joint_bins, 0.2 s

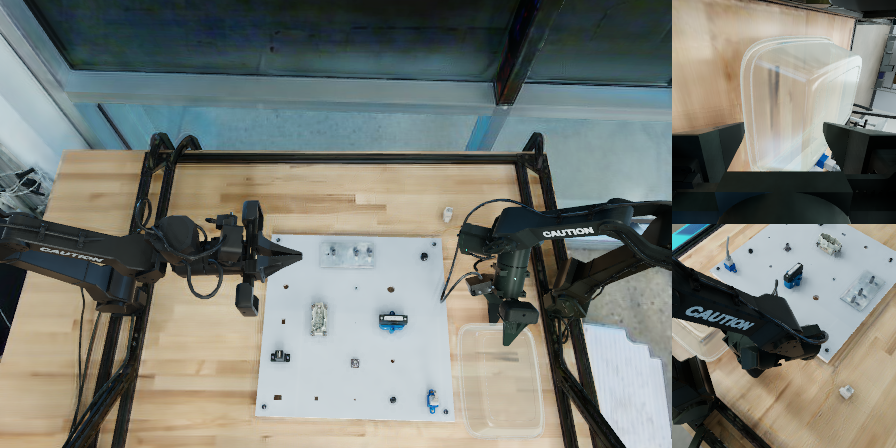R joints -27 81 28 -60 -46 -35, 145 65 52, 8 76 -64, 0 64 77, 79. Camera 475 296 1021, 0 -43 -90, -100 -1 0

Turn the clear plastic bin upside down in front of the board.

116 136 133 120 133 113 255
